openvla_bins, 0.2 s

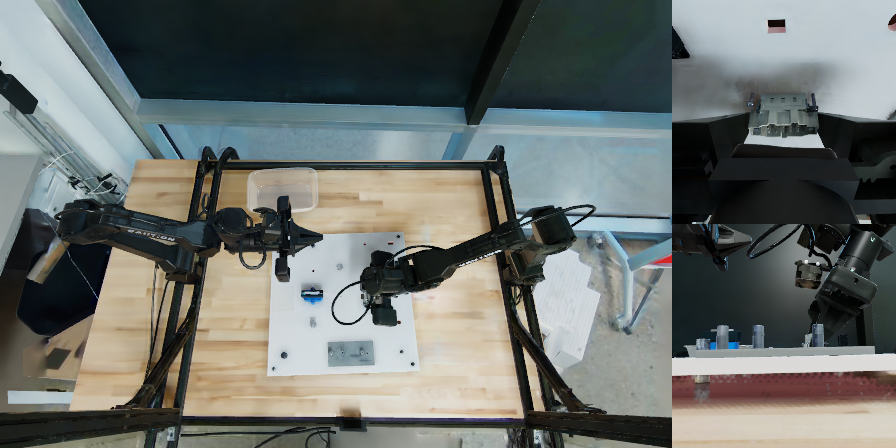R 87 186 1012, -48 34 81, -2 91 -40, 64. Camera 1046, 0 -42 -91

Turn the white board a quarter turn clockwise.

127 127 125 127 126 129 254
